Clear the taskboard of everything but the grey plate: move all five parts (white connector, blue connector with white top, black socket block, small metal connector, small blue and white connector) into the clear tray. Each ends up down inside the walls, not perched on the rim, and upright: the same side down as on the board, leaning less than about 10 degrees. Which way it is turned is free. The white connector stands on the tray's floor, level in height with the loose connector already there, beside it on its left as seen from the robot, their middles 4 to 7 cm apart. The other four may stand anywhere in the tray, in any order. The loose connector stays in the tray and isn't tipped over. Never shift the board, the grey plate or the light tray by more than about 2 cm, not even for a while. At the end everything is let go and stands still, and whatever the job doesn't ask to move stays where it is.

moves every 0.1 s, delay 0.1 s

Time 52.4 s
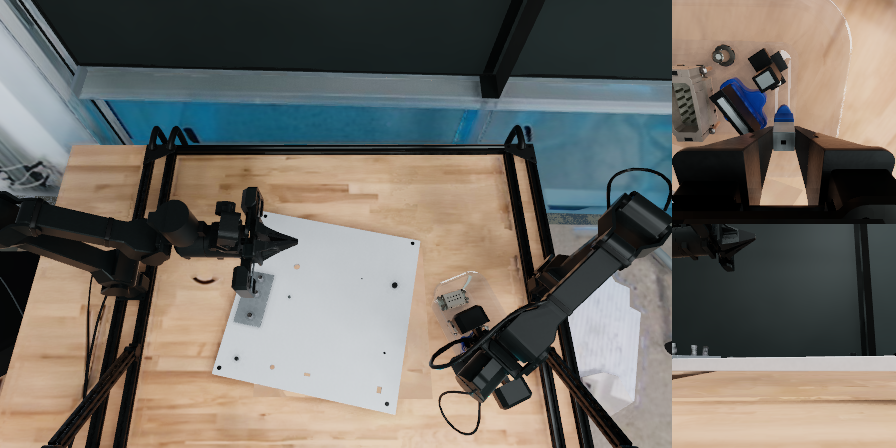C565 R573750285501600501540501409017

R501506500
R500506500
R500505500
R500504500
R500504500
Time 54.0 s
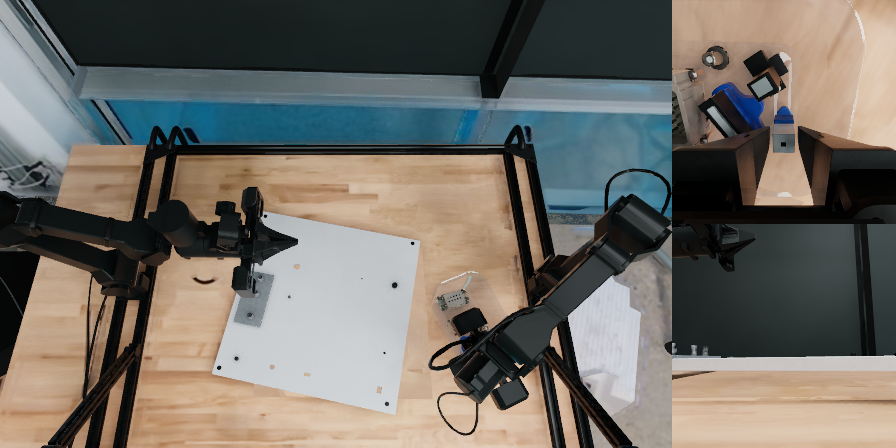C565 R573753285501600501540501409023

R499475501
R500466503
R499459513
R500457523
R501463529500500501504
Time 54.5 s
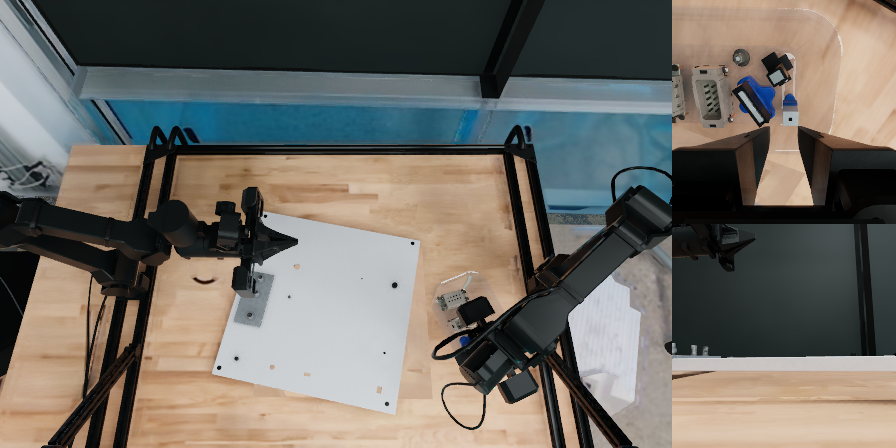C565 R573736290501600501540501408023

R500468530
R499474530499500504517
R500476530499500506515
R500478531499500507524
R500479530499500507516
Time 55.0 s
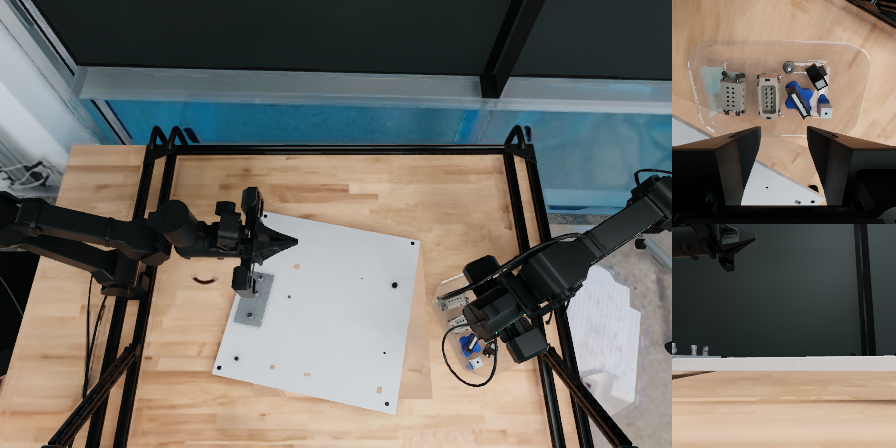C565 R574723304494600500540502408044

R499479529499499507524
R500478529499500507516
R500479528499500507521
R500482525499500506513
R501490514500499503508
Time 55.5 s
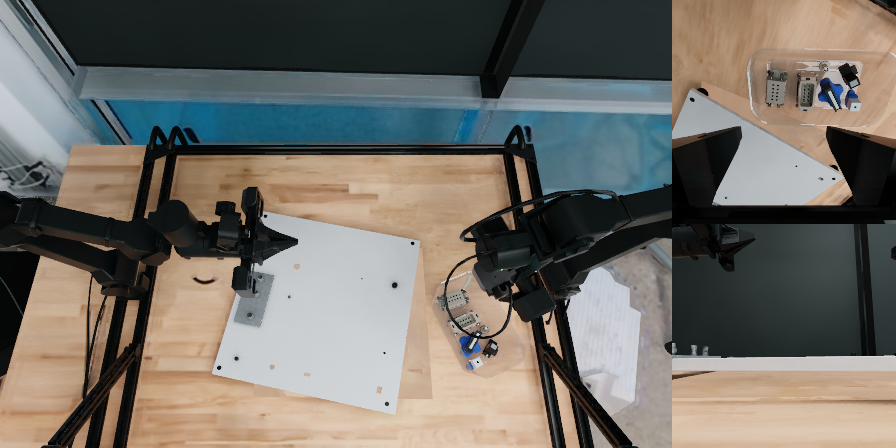C565 R573713318483598498539505408077

R500496505
hold
hold
hold
hold
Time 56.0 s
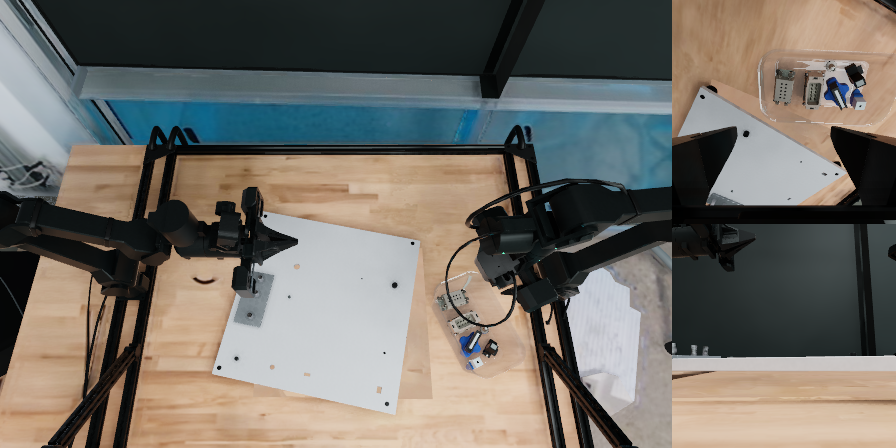C565 R573712319482598498540506409078

hold
hold
hold
hold
hold
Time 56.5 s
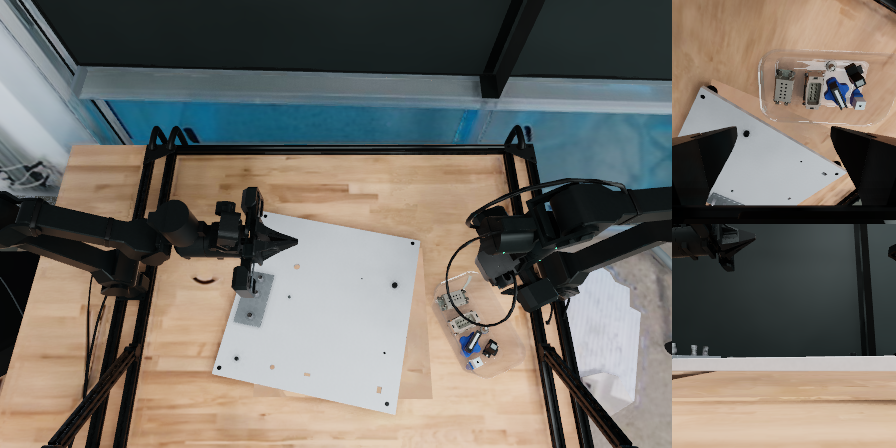C565 R574712319482598498540506409078

hold
hold
hold
hold
hold
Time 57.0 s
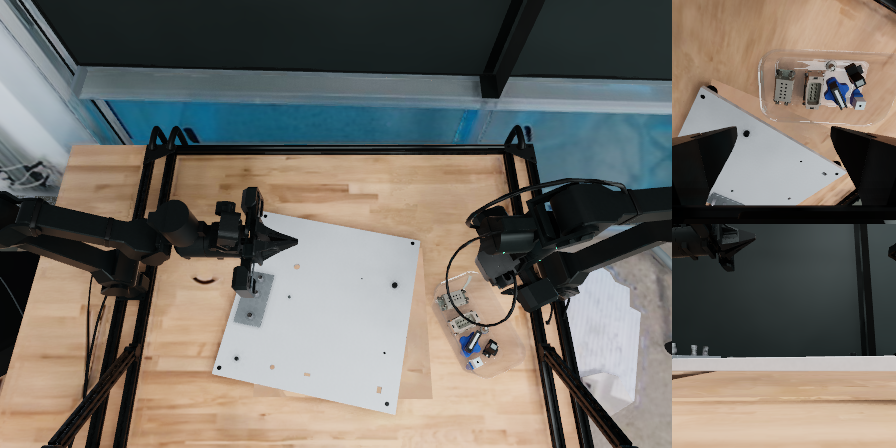C565 R574712319482598498540506409078

done
